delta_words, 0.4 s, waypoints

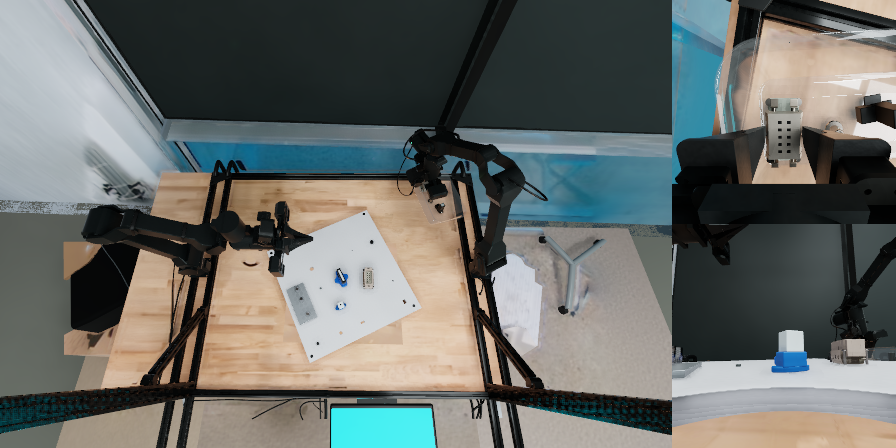R 343 1003 625, 17 99 3, 21 0 -98, 33. Camera 1040, 0 91 42, 100 0 0

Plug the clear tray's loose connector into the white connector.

R up 6 tipaway 0 close 33
